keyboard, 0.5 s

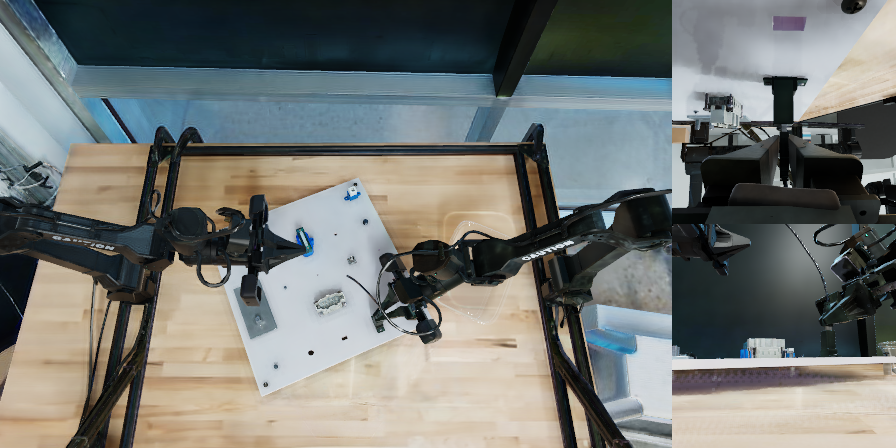R 80 936 229, -77 52 -36, 41 -2 -91, 7. Camera 1029, -1 91 42, 100 1 0

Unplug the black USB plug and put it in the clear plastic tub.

> r2 e3 x7
